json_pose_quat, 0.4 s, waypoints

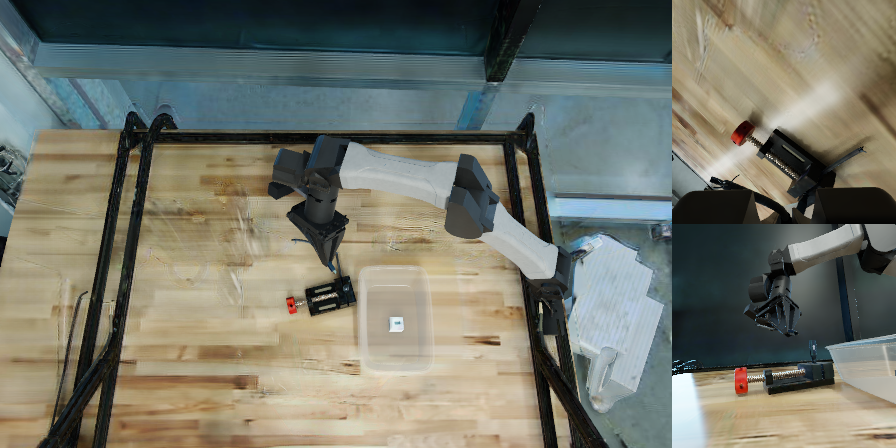R 456 -31 101, 16 46 -87, -67 -60 -44, 8. Camera 447 294 1083, -1 -38 -93, -100 0 1
{"arm": {"position": [0.456, -0.031, 0.101], "rotation": [0.250, -0.895, 0.369, 0.012], "gripper": 0.008}}

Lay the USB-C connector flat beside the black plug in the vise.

{"arm": {"position": [0.470, -0.045, 0.045], "rotation": [0.186, -0.786, 0.580, 0.107], "gripper": 0.000}}
